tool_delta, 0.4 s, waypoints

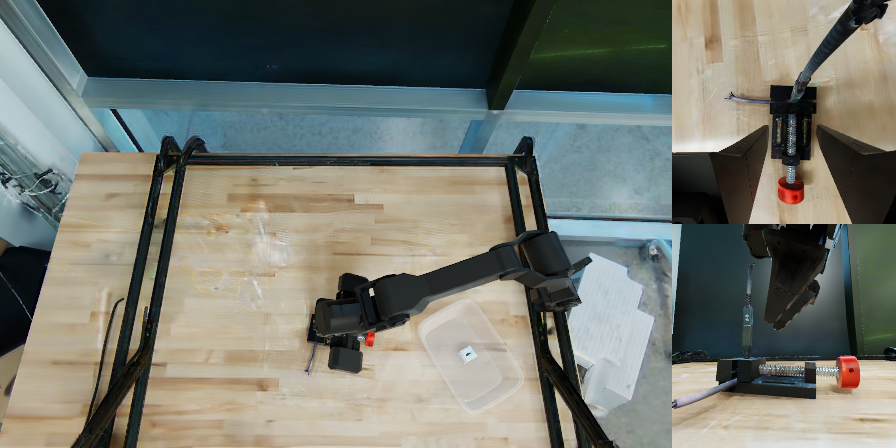R -4 961 216, -41 91 5, 12 0 99, 43. Camera 1045, 0 90 43, 100 0 0

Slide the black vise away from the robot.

R454500508499503503500
